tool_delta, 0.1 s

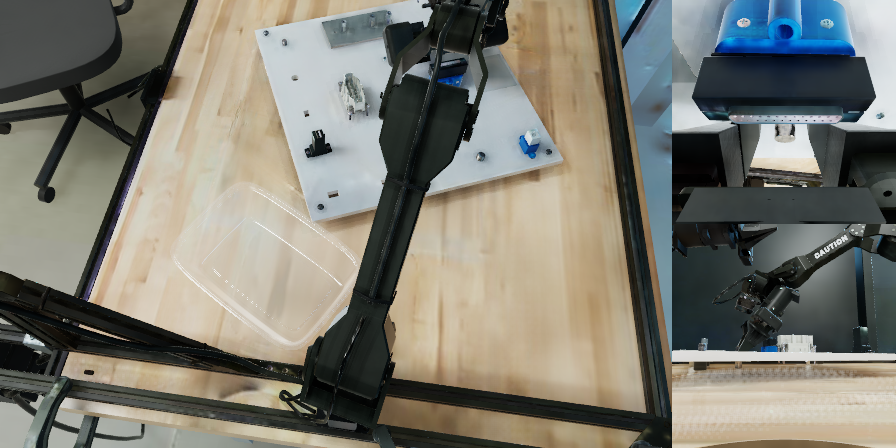R 152 650 679, -16 81 56, -96 0 -27, 36. Camera 692, 0 88 47, 100 0 0

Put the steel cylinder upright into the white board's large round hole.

R492501477500500500501
